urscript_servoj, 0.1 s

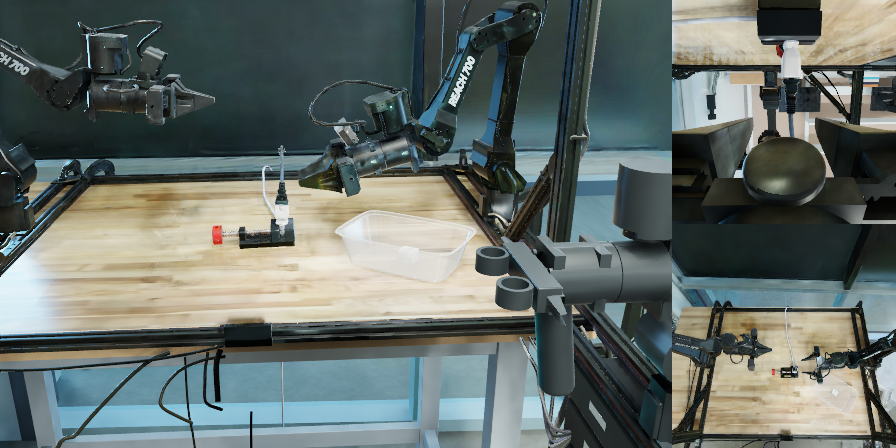R joints 11 85 17 52 9 2, 373 43 120, 96 3 -26, -3 100 0, 60. Camera 379 1217 461, -5 -94 -34, -100 5 -1
servoj([0.1850, 1.4749, 0.3026, 0.9023, 0.1509, 0.0426])
rq_move(64)

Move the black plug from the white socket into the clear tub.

servoj([0.1948, 1.5220, 0.2930, 0.9561, 0.1622, 0.0470])
rq_move(70)
